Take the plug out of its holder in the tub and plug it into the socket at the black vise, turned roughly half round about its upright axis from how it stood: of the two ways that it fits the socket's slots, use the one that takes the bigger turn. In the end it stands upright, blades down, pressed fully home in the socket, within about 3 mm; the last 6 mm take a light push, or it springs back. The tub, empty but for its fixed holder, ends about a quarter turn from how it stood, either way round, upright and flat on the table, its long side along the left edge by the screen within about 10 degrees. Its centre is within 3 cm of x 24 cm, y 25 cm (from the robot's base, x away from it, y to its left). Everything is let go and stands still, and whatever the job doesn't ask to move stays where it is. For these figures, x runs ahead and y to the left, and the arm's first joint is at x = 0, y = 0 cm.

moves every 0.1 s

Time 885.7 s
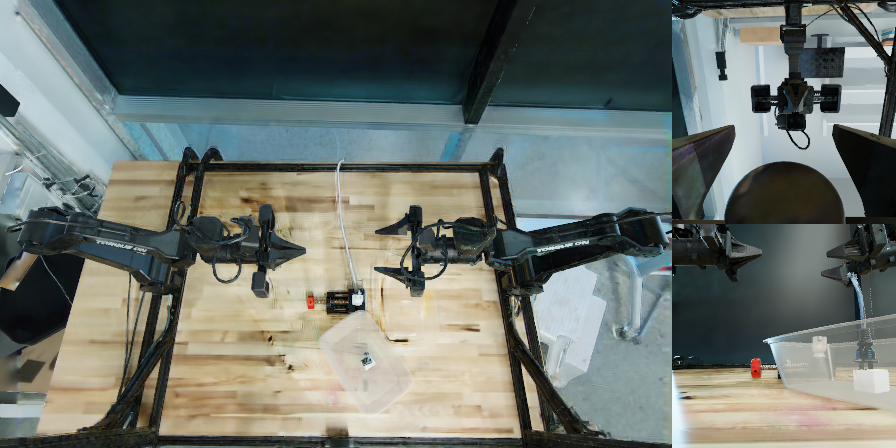C564 R524694332401512505495497400080

R499505491501498493500
R499510481502496486500
R499512477503495482492
R499513477504496481492
R498512476504495481491
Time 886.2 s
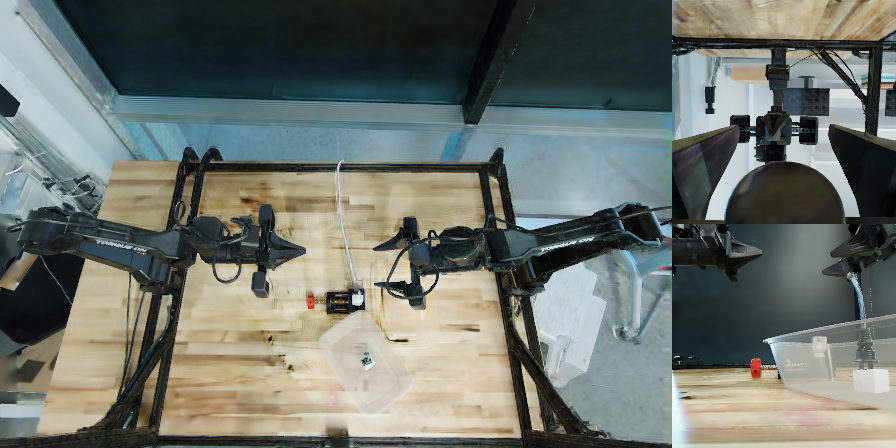C564 R523699323407537500501502400072

R498513477503495481495
R499512477503495482493
R499512477503496482495
R499512477503496482493
R500513477503495481495
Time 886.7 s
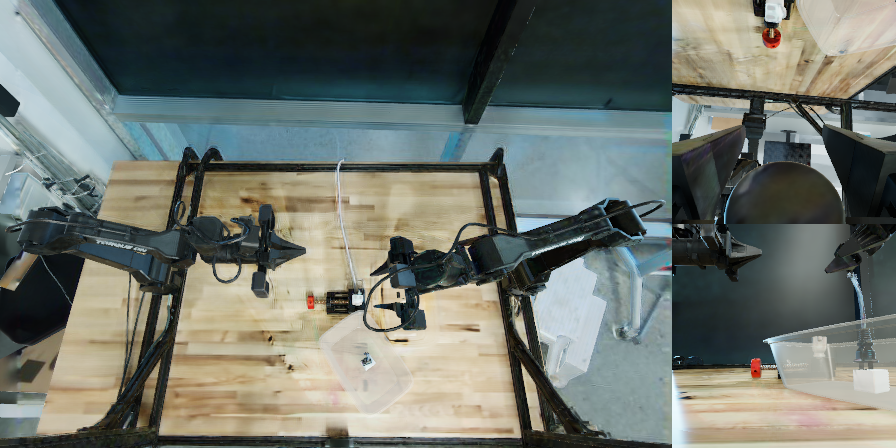C564 R523705312424564496510506401062

R500512476503495481493
R499512476503495482495
R499512476503495482493
R499512477503495482495
R500512477503495481493
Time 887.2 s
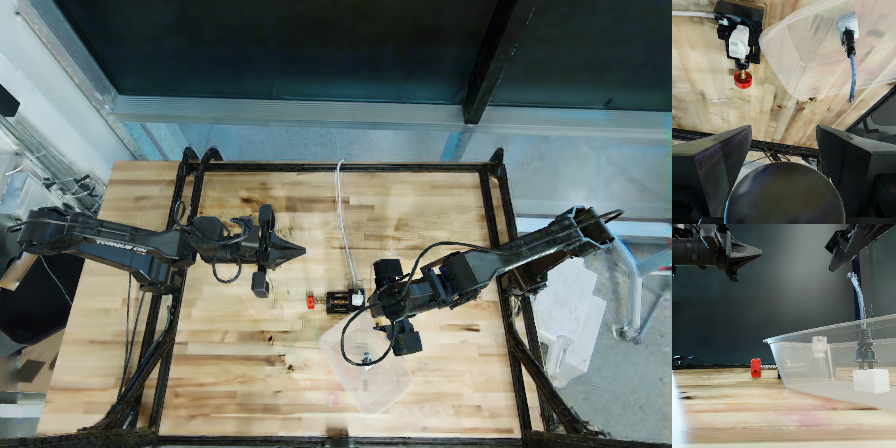C564 R522710300448585495520507402052

R500512477503495481495
R500511477503496481493
R500511476503496482495
R500507486502497489500
R500507488502497490495
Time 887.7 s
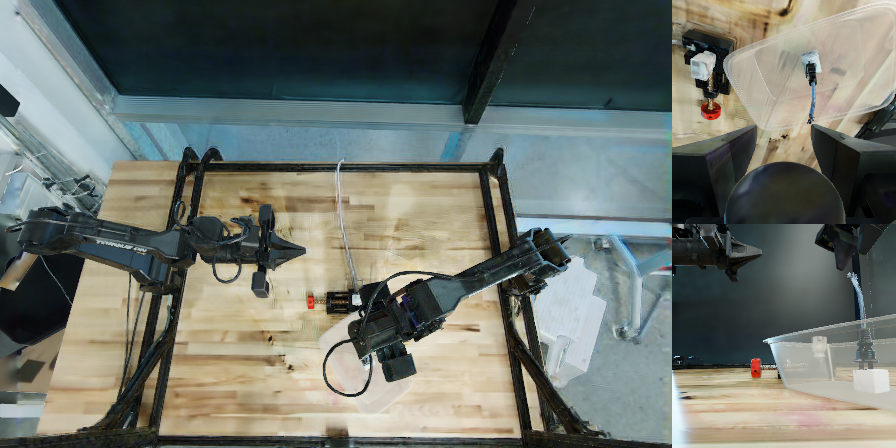C564 R521715290474596497528504404043

R499507486502497489495
R500507485501497489500
R502504492501498493500
R500503493501499495500
R500504493501499495500
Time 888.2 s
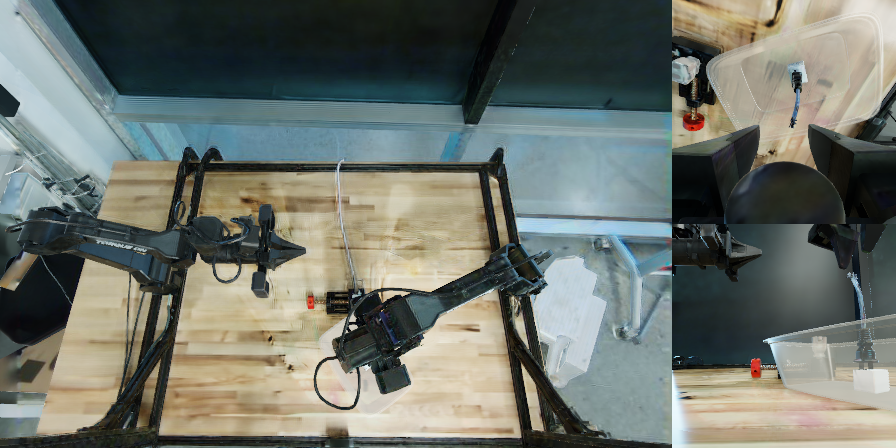C564 R521717285488599499532503405040

R500504493501498494500
R500504494500498495500
R500503494500499495500
R500502494501499496500
R500503494501499496500
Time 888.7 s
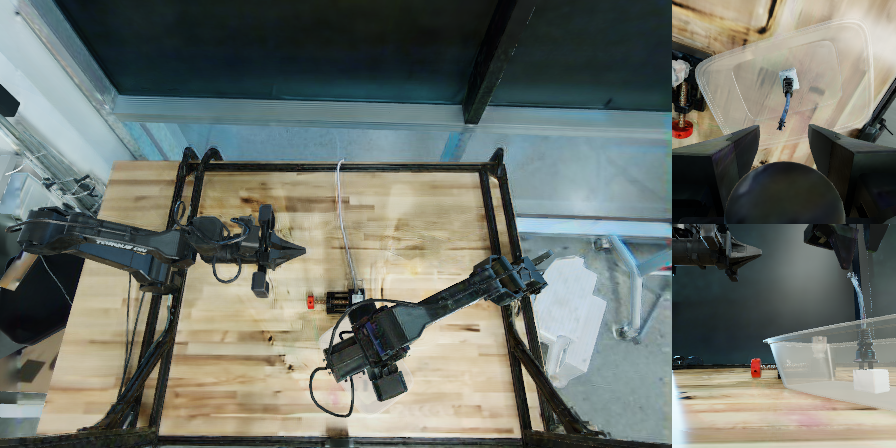C564 R521719282496600500533501406040

R500503495500499497500
R500501497
hold
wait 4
R499512500500500500500
R498523500500501499500
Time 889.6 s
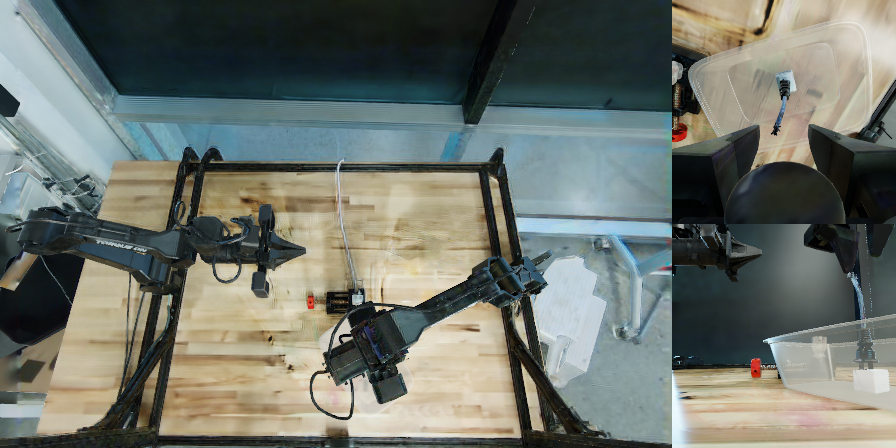C564 R521722282497600500534501406040

R498532500500500499490
R499531500500500499490
R499527500500500500493
R500515500
R500513500500500500494
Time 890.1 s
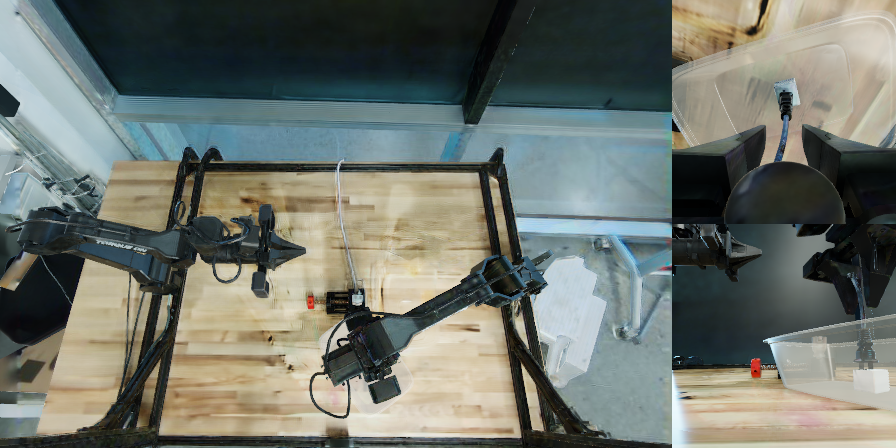C564 R521735282497600499533500406028

R500512501500500500494
R500514500
R501512500
R500507500
R500506500
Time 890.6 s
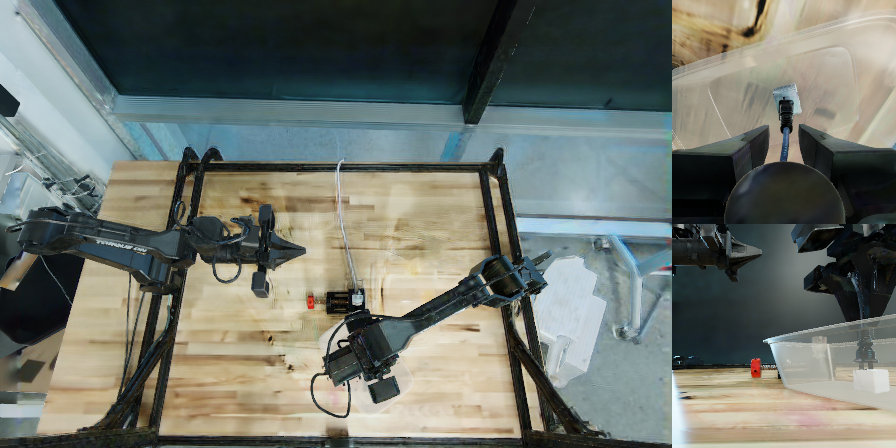C564 R521740282497600499533500406024

R500506501
R501507501
R501507501
R500506501
R500504500
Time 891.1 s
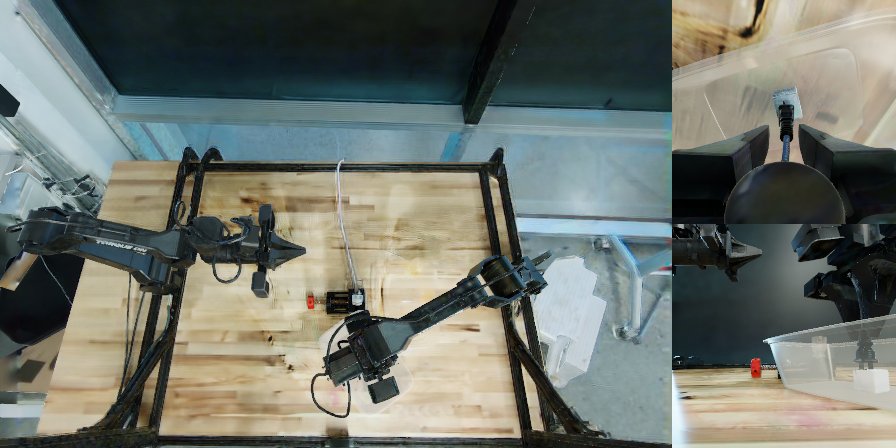C564 R521742282497600499533500406024

R501503500500500499477
R500501500500500500477
R500500500500500500488
R500500501500500500491
R500500501500500500491
R500500501500500500491
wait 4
R500492500
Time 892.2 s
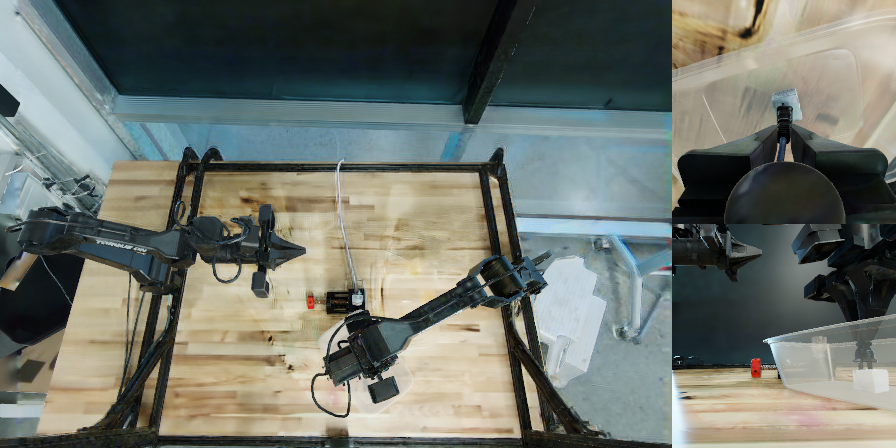C564 R521743282497600499533500406011

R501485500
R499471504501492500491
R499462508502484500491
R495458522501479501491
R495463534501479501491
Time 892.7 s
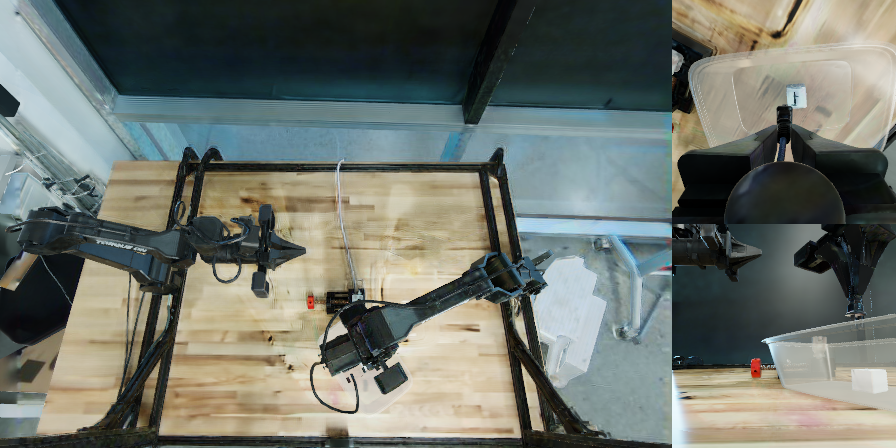C564 R520727288499600500553501415008

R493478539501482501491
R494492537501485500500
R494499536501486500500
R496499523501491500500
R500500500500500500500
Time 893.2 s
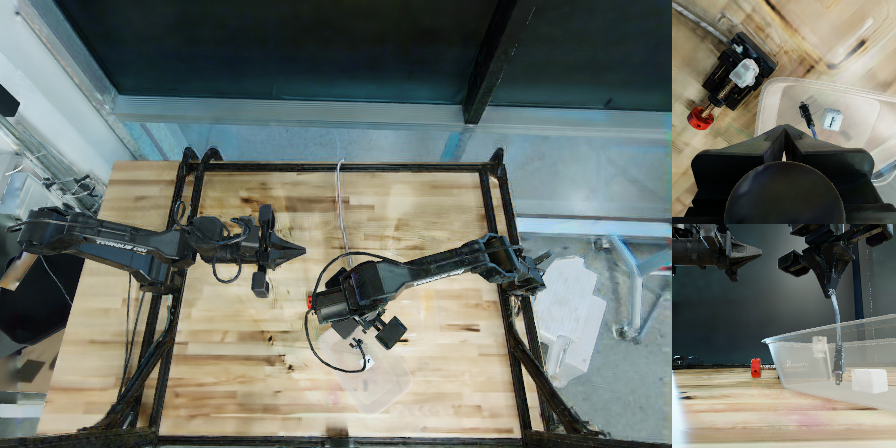C564 R517723303499600500570501429000

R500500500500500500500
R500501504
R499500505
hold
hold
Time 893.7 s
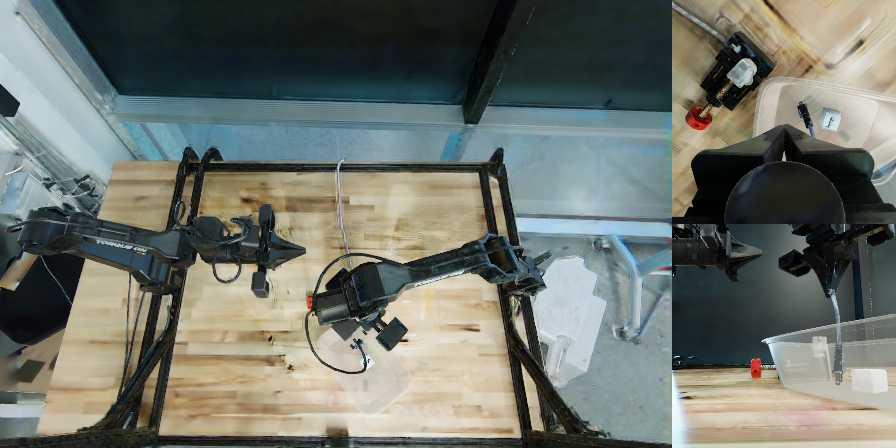C564 R517723303499600500571501429000

hold
hold
R498501491503496501522
R497502482506492503522
R497502476507490503530
R497501481506491503516
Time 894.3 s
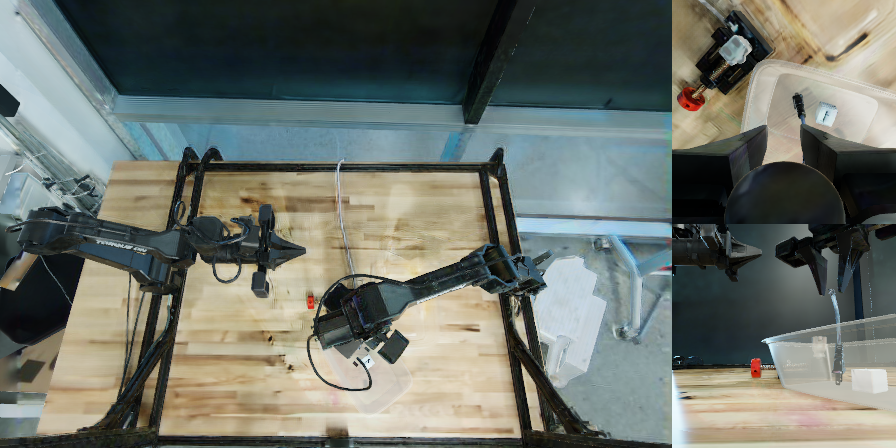C564 R517724296495600507577508437030

R497500485505493502509
R498500490503495501500
R498500492502496501500
R499500493502497501500
R499501493502497501500
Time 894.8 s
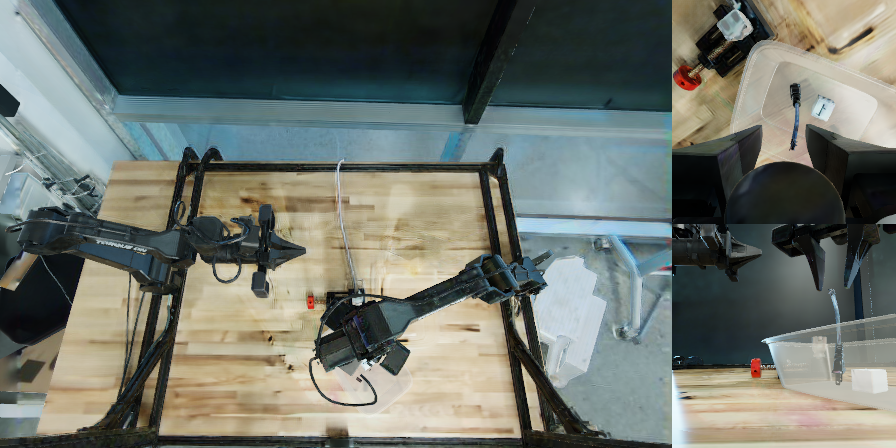C564 R516724291493599511582513444035

R499500494502497501500
R498500494502497501500
R499500495502497501500
R499500494502497501500
R499501496
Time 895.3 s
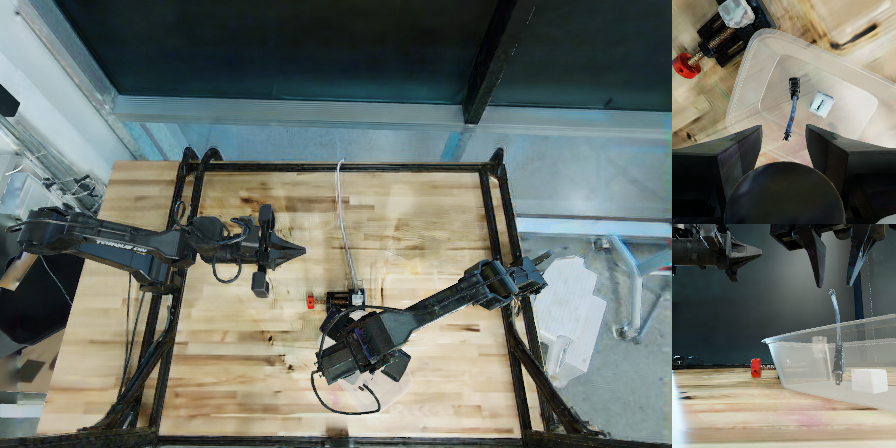C564 R515724288490599514584516448035

hold
hold
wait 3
R501511501501500498500
R502523503502500495500
R502530504503500493500
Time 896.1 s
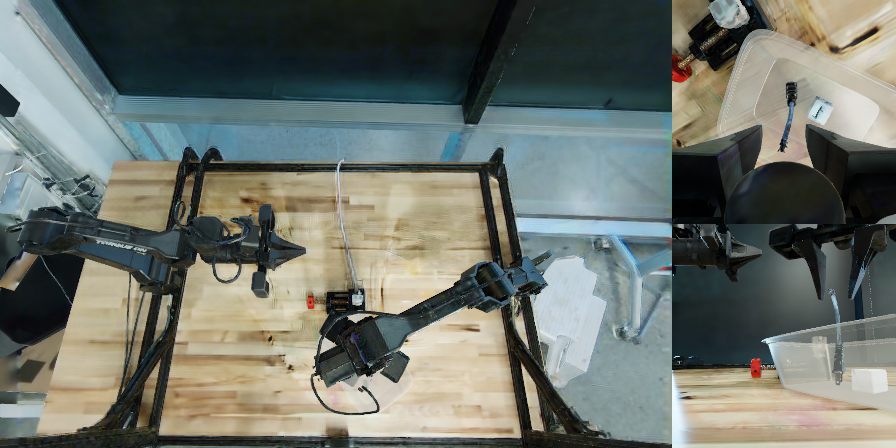C564 R516730289494598516585513449035

R502529504503500493500
R502525503502500495500
R501520503501500496495
R501516502501500497495
R501512501
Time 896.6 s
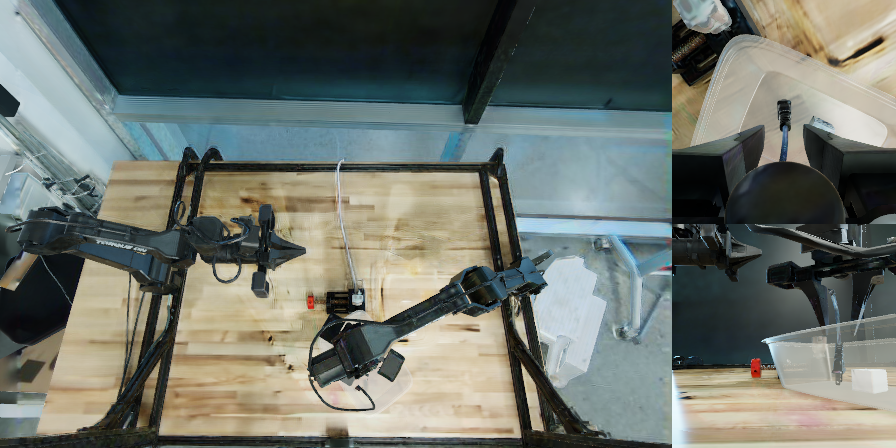C564 R517741290502598519586508449031

R500510501500500499500
R499506501
R500504501500500500492
R501506501500501500492
R500506501500501500495
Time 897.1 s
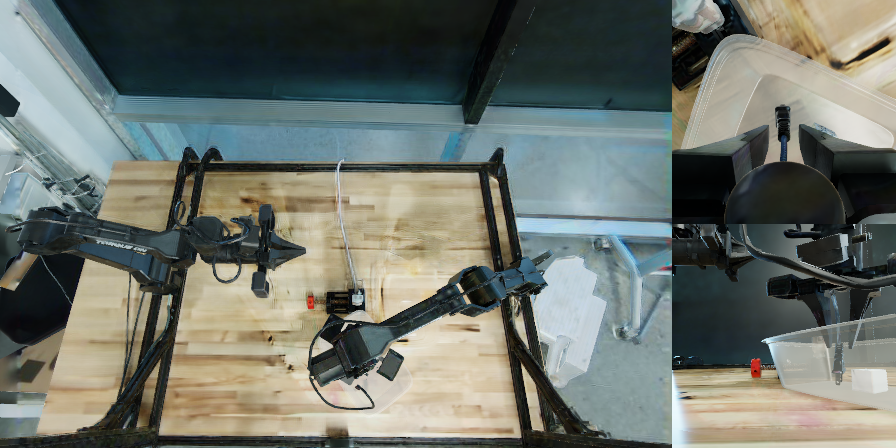C564 R517744291503598520586507450024

R500505501
R500505502
R500505502
R500502500500500500477
R500500500500500500477
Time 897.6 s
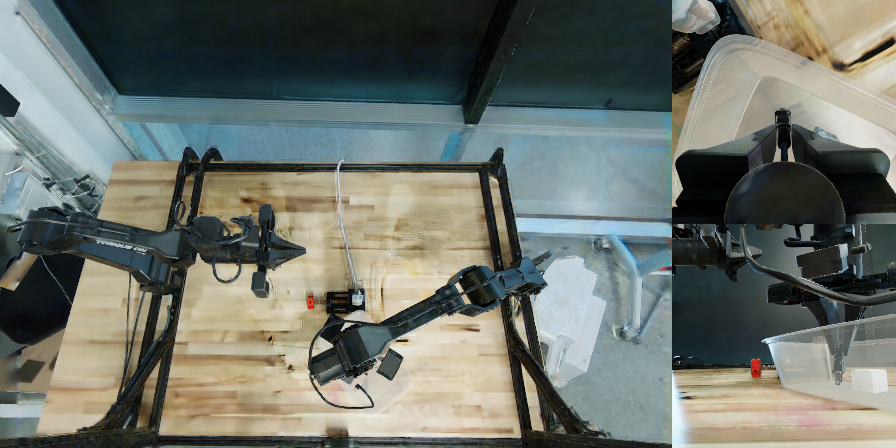C564 R517746291503598520586507449011

R500500500500500500489
R499500500500500500491
R500499500500500500491
R499499500500500500491
hold
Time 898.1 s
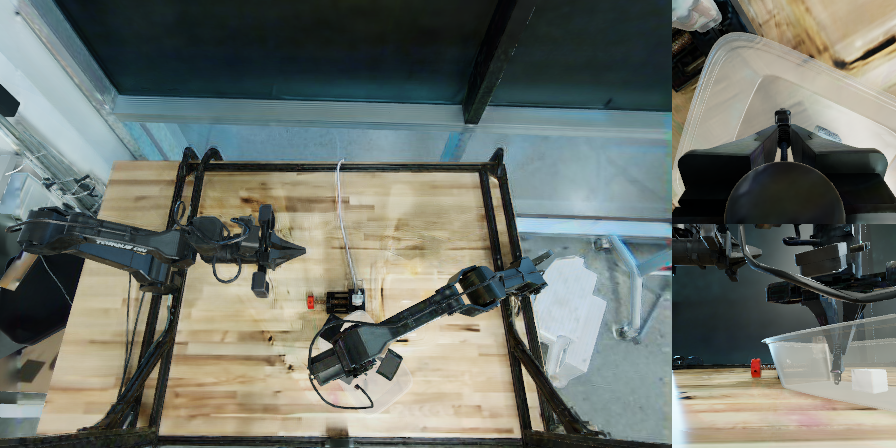C564 R516746291503598519586507449010

hold
hold
hold
R500493499498500501491
R500486500496500501491
R500475501494492500491
